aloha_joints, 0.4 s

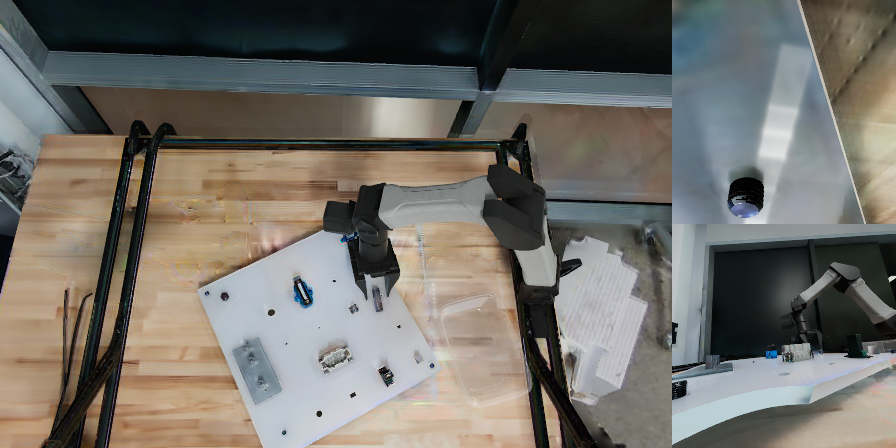R joints -13 119 85 -64 -18 67, 346 15 46, -7 34 -94, -99 -16 1, 42. Camera 452 269 1052, -2 -38 -93, -100 0 2
[-0.224, 2.071, 1.477, -1.121, -0.319, 1.165, 0.57]

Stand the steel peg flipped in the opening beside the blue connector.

[-0.224, 2.071, 1.474, -1.118, -0.319, 1.163, 0.00]
